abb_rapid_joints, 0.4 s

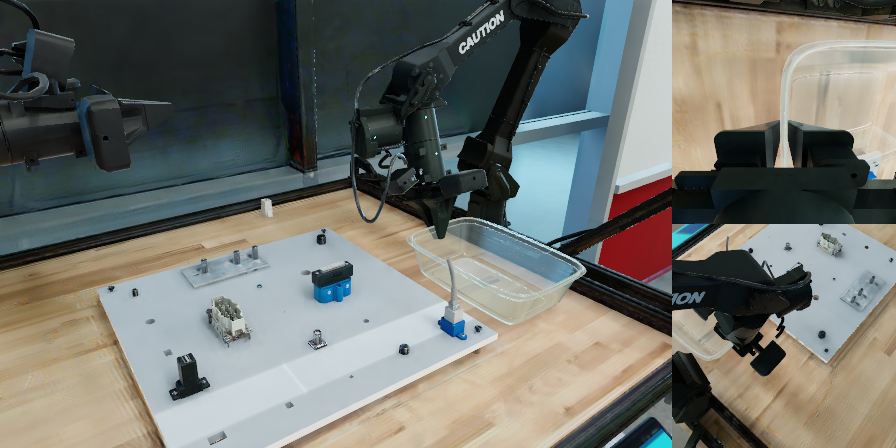R joints -14 68 33 -61 -20 -15, 143 25 60, -1 35 -94, 0 94 35, 6. Camera 696 548 396, -52 -76 -40, -83 56 0
MoveAbsJ [-13.5,67.7,33.5,-61.0,-19.6,-14.7], vmax, fine, tool0;
g_MoveTo 6.1;

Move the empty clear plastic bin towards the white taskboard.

MoveAbsJ [-12.2,67.9,31.3,-57.9,-20.6,-13.4], vmax, fine, tool0;
g_MoveTo 0.0;
